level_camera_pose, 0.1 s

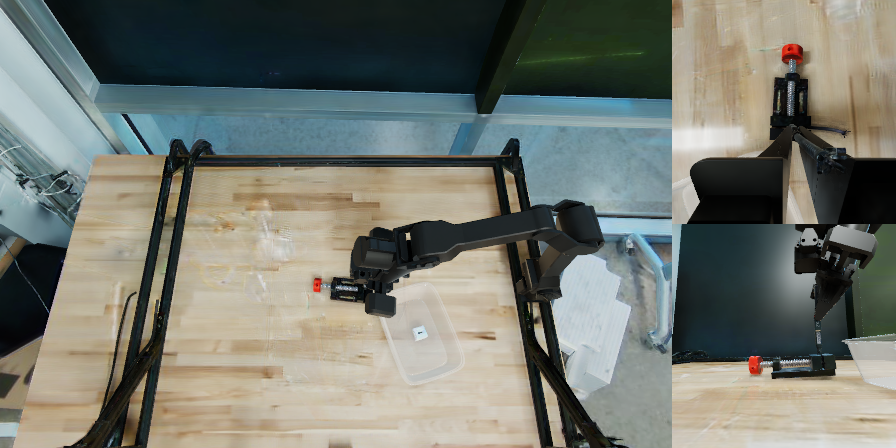R 73 931 295, -38 93 3, 9 0 100, 5. Camera 1039, 0 91 42, 100 0 0
R518733324462593503509500600005

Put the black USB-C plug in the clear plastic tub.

R518729324462592503508500600000
